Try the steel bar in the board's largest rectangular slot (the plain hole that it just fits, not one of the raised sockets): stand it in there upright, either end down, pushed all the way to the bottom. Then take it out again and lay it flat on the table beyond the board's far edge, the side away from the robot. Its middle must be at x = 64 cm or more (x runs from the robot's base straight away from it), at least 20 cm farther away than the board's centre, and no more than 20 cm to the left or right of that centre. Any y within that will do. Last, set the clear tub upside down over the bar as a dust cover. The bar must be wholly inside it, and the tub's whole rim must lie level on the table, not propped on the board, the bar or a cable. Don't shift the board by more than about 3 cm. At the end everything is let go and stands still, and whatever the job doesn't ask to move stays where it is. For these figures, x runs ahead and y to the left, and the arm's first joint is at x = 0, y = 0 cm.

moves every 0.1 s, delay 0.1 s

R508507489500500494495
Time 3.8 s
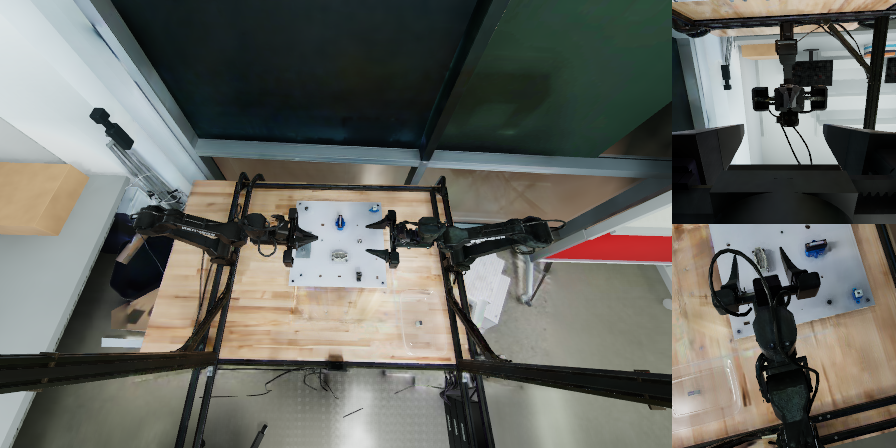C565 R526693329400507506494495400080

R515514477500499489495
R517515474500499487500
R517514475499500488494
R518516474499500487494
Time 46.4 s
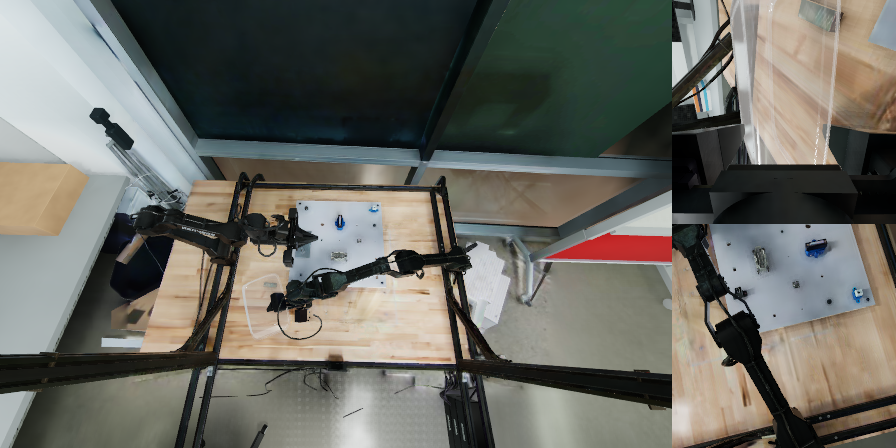C565 R448747282421554472552584516079

R507502502501500497500
R504502501
R503502500500500499500
R504503501500500498500
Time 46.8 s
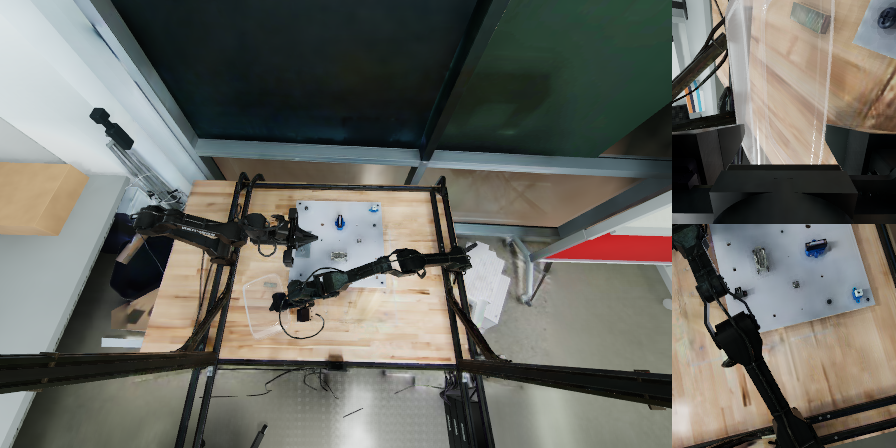C565 R450747283422557473554582518079

R505502501
R506502501501500498500
R504502500
hold
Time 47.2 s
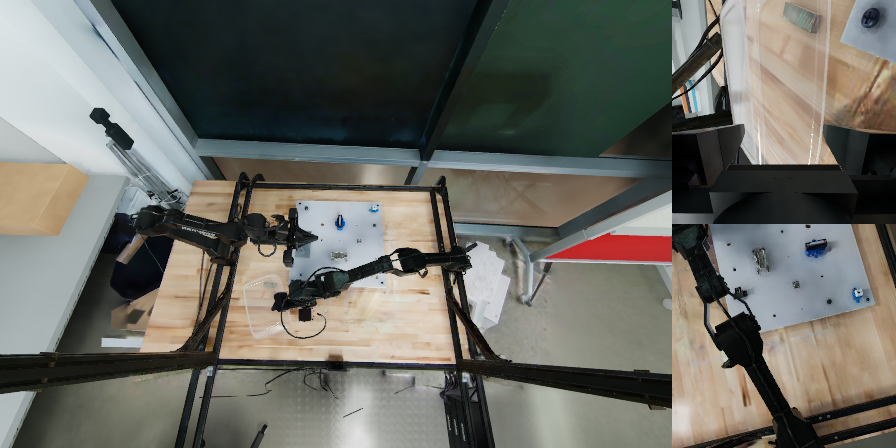C565 R452748283424559473556581518079

hold
hold
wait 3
R506501501501500497500
R512501500502500494500
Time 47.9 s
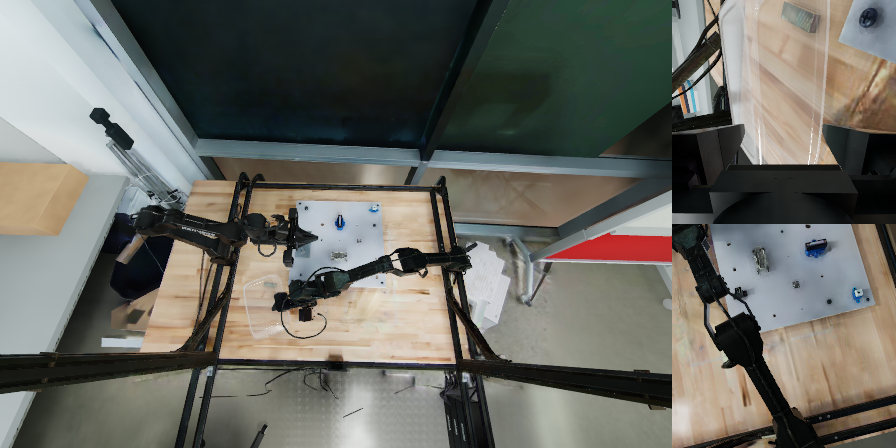C565 R453748283425560473557580518079

R520498499502500494500
R526496498502500495500
R531488495500500498500
R533480492499500501500
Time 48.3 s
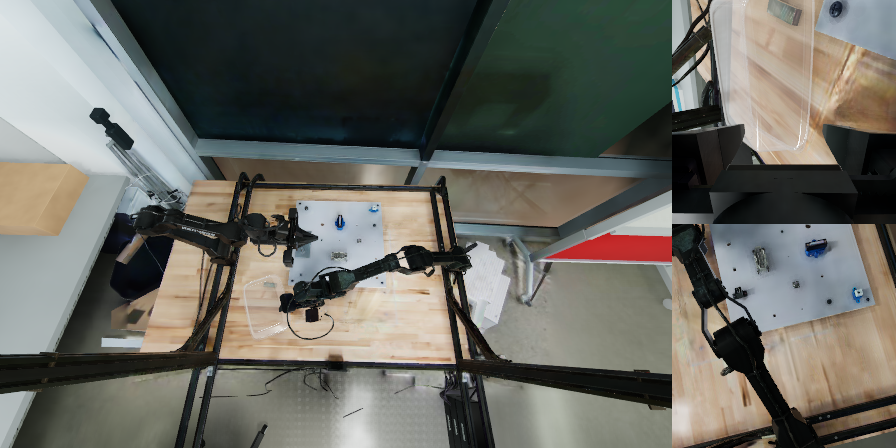C565 R463745282429566474562576521079

R533473491498500504500
R532471491498501506500
R533471491498501506500
R533470491498500505500
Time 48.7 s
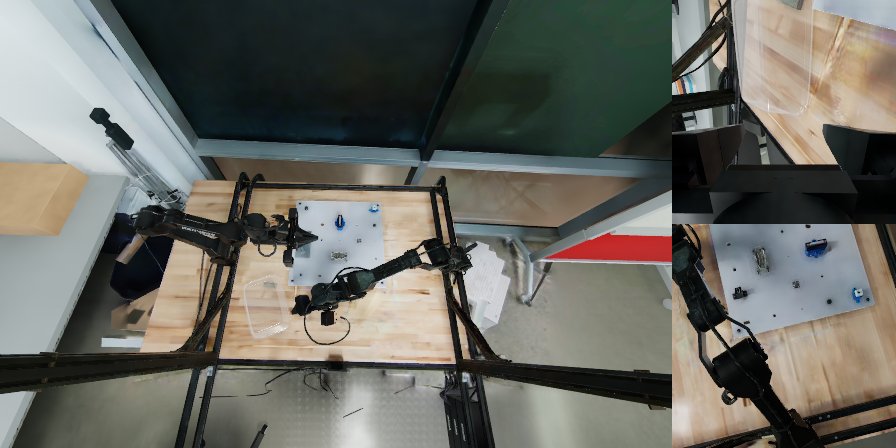C565 R475733278424559473556581518079

R520482495499500503500
R506494499
R500502501
hold
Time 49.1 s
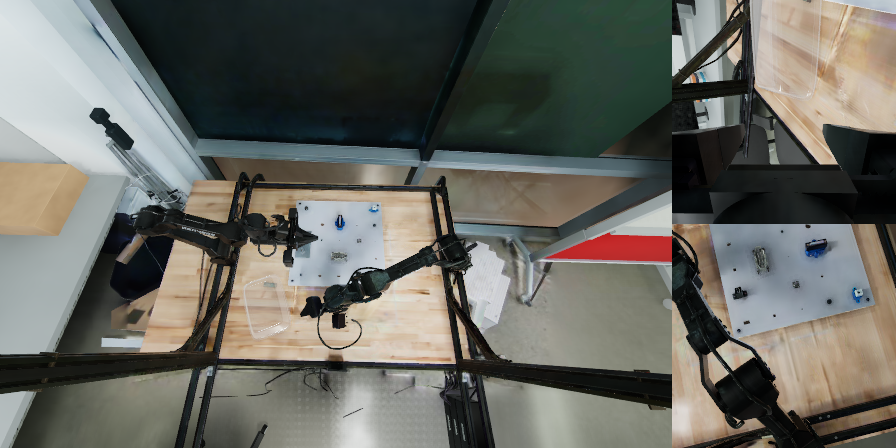C565 R480728276422556473554583517079

hold
hold
R500502500
hold
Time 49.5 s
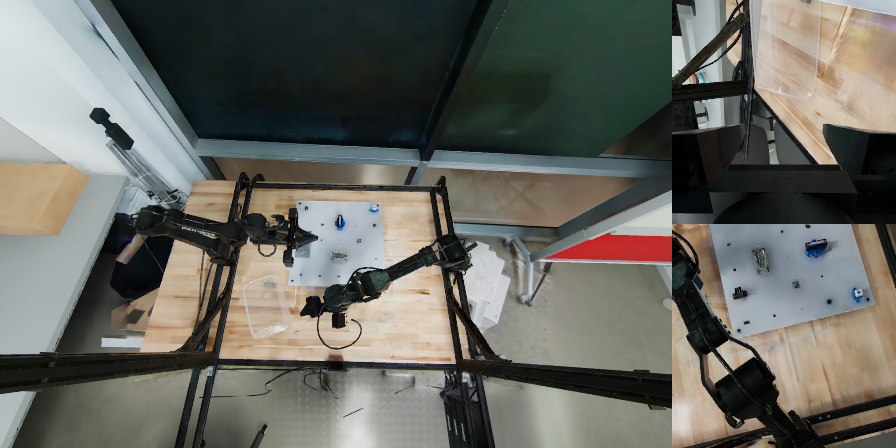C565 R480728276422557473554582517079

hold
hold
hold
hold
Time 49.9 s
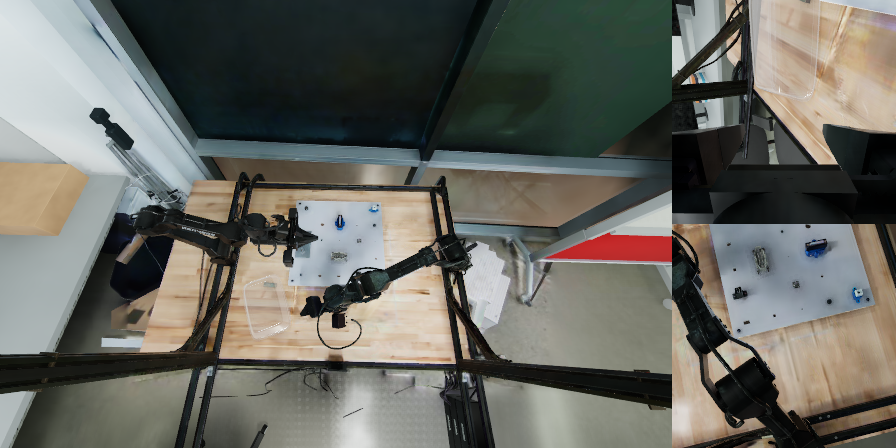C565 R480728276422557473554582517079

hold
hold
hold
hold
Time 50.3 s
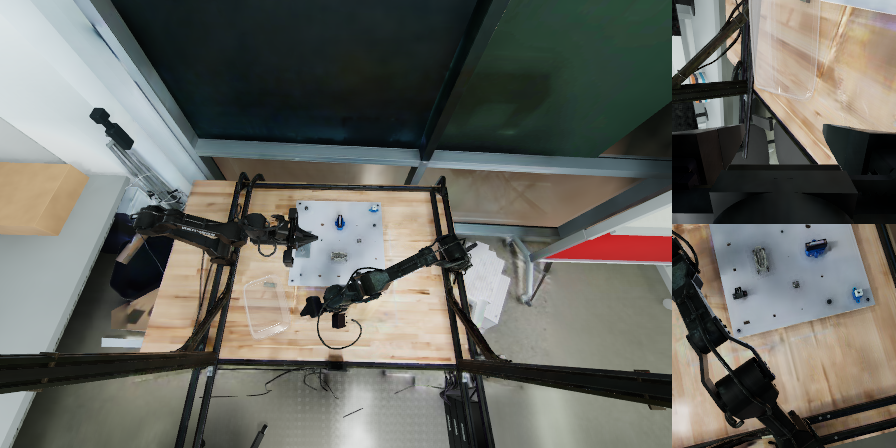C565 R480728276422557473554582517079

done
